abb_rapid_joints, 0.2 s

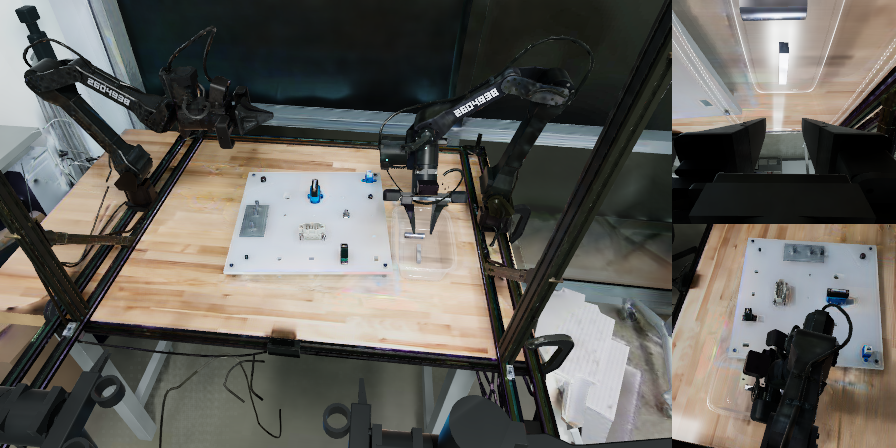R joints -4 79 40 -57 -40 -97, 184 97 88, -4 64 -77, -100 -2 3, 33. Camera 308 821 760, 8 -73 -68, -99 -11 0
MoveAbsJ [-3.8,78.9,39.9,-56.9,-39.7,-96.8], vmax, fine, tool0;
g_MoveTo 33.1;

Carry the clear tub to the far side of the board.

MoveAbsJ [-3.8,78.9,39.9,-56.4,-39.6,-96.8], vmax, fine, tool0;
g_MoveTo 33.7;
